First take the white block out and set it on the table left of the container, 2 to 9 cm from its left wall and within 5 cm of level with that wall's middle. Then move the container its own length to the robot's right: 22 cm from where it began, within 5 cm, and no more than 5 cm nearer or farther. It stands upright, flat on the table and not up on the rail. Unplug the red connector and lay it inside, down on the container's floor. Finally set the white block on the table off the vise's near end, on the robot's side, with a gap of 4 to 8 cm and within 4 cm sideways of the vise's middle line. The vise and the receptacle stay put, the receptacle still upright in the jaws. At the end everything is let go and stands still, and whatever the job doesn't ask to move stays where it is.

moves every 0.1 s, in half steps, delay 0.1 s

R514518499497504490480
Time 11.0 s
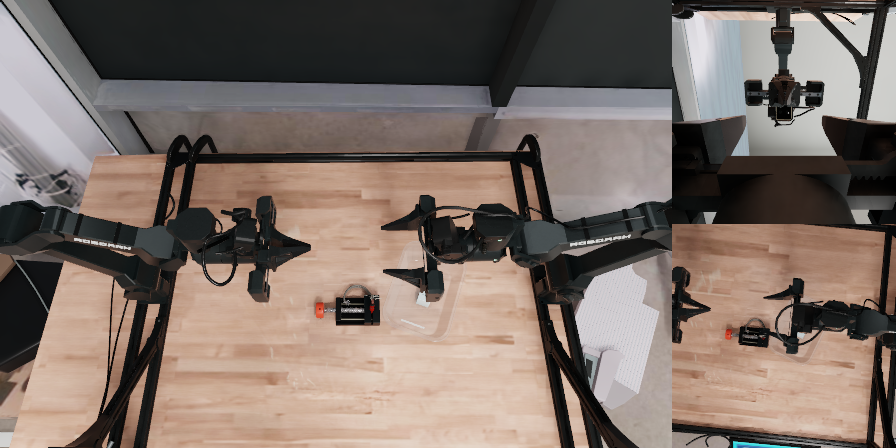C563 R518692334400508500500501400080

R528534496496508482480
R541552496494512473488
R546558498493514469500
R534544499494510477500
R534542499494510477500
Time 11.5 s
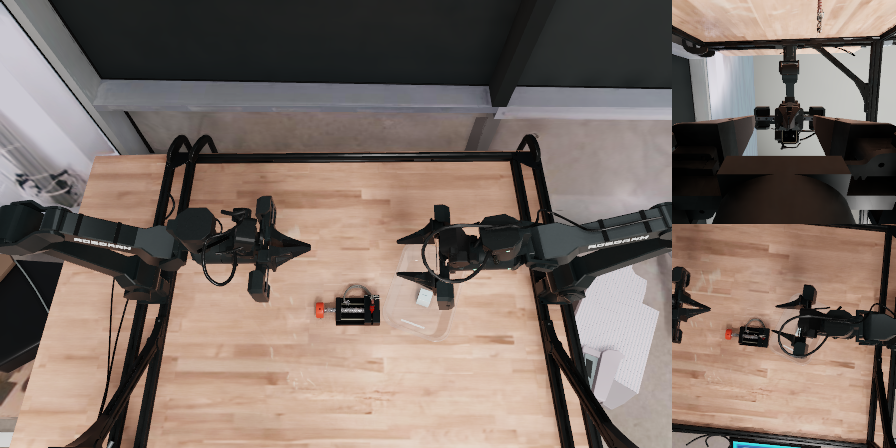C563 R526700333403524506493498400061

R542550498494512471500
R534542497496510478500
R532542499496510480500
R538552497494512473500
R532548497494510477500
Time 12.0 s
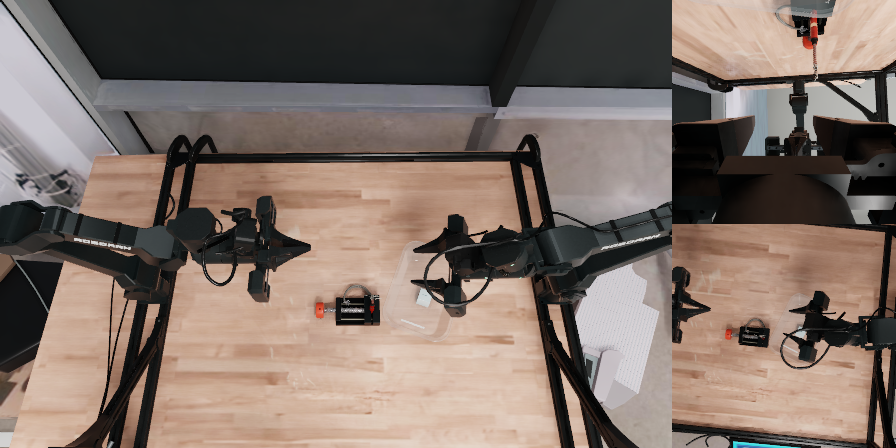C563 R534710332410542513485497401061

R530548499494510477500
R532556499494510475500
R530552497496510478500
R526554498496510478500
R526558496494510477500
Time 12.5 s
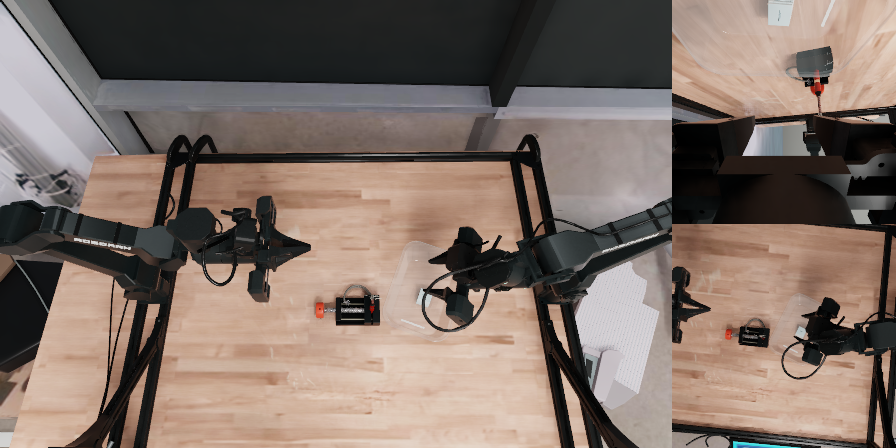C563 R544724331424563519473496404061

R526558496494508477500
R516534497497506486500
R510528501499504490500
R508528499497504492500
R510530501497504490500
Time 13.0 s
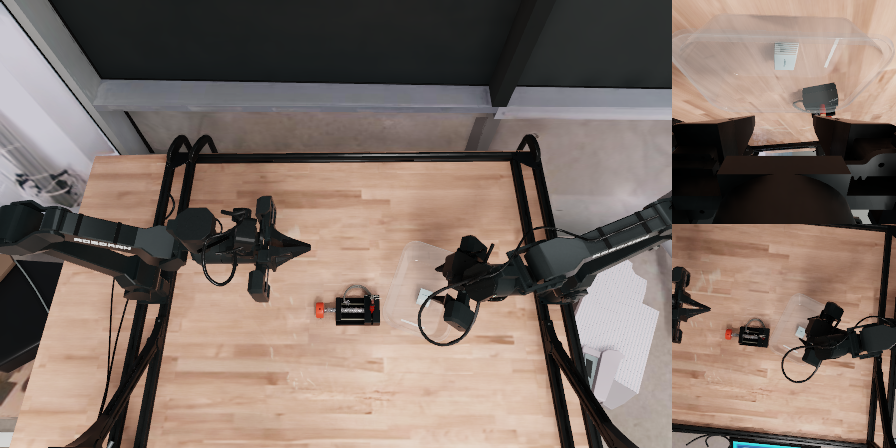C563 R548734331435573521467498406061

R508524499499504492500
R506520499501502492500
R506516499499502494500
R506512501
R504512500498502496500
